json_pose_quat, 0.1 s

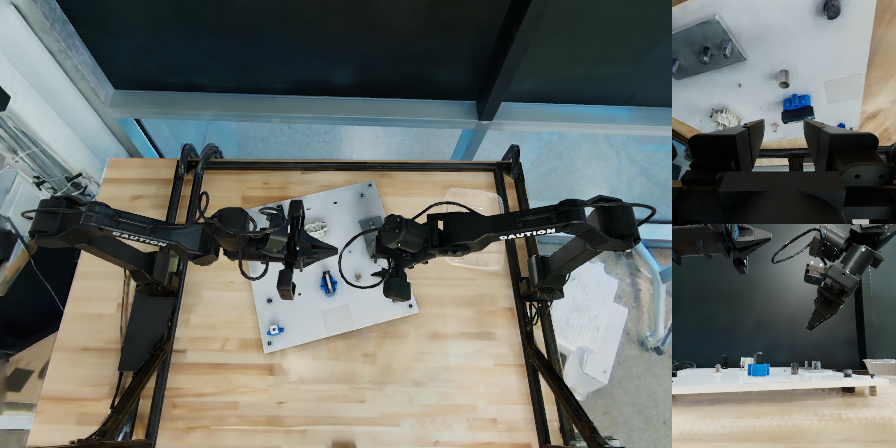R 396 -19 133, 58 -2 -82, 5 100 1, 39. Camera 480 305 1043, 1 -43 -91, -100 -2 0
{"arm": {"position": [0.396, -0.019, 0.133], "rotation": [0.302, 0.025, 0.953, -0.002], "gripper": 0.039}}

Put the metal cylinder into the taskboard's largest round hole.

{"done": true}
